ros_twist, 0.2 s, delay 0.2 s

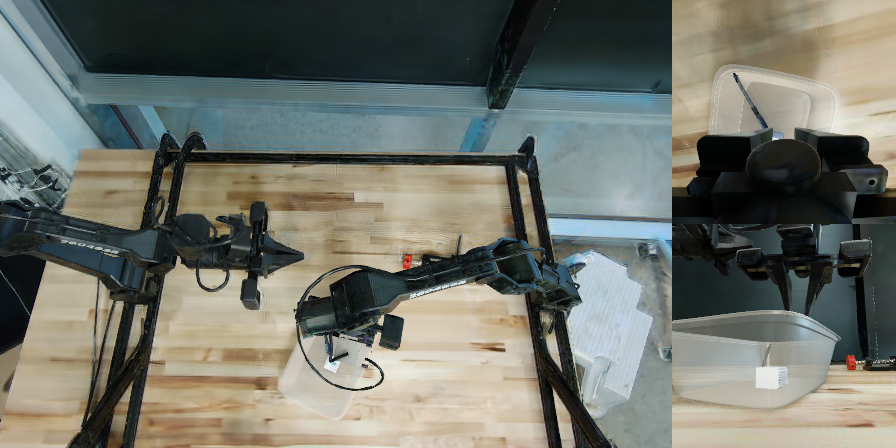R 444 99 102, 8 2 -100, -98 21 -7, 22. Camera 465 296 1044, 1 -42 -91, -100 -2 0

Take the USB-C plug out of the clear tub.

twist: {linear: {x: 0.060, y: 0.002, z: -0.058}, angular: {x: -0.08, y: -0.05, z: 0.65}}
gripper: {position: 0.021}
